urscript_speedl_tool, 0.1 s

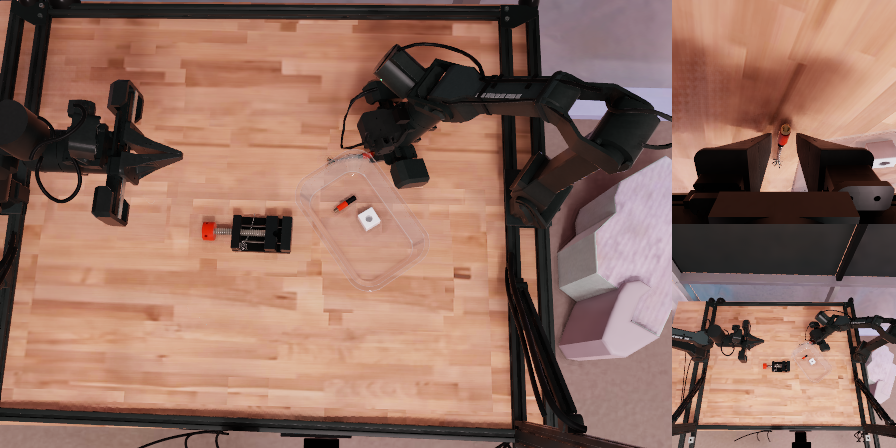R 62 1087 381, -50 85 -16, 29 0 -96, 24. Camera 1104, 0 97 23, 100 0 0

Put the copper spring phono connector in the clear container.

speedl(in_tool([-0.002, 0.008, 0.012, 0.00, 0.00, 0.00]), a=5)
rq_move(178)
